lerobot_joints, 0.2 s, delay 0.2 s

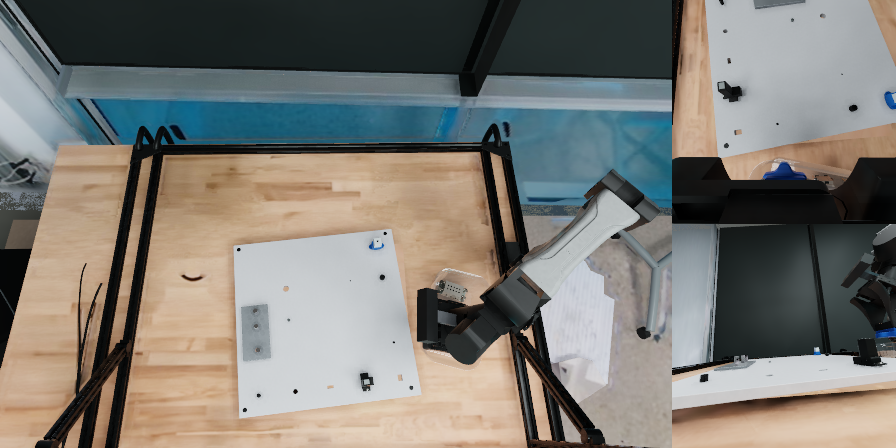R joints 40 73 53 -47 22 40, 220 137 108, 51 -6 -86, -8 -100 2, 45. Camera 446 308 1057, -2 -40 -92, -100 1 1
{"j1.pos": 40.0, "j2.pos": 73.4, "j3.pos": 53.4, "j4.pos": -47.5, "j5.pos": 21.7, "j6.pos": 40.1, "grip.pos": 61}

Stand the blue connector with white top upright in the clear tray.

{"j1.pos": 41.9, "j2.pos": 72.9, "j3.pos": 44.7, "j4.pos": -41.1, "j5.pos": 24.2, "j6.pos": 44.8, "grip.pos": 47}
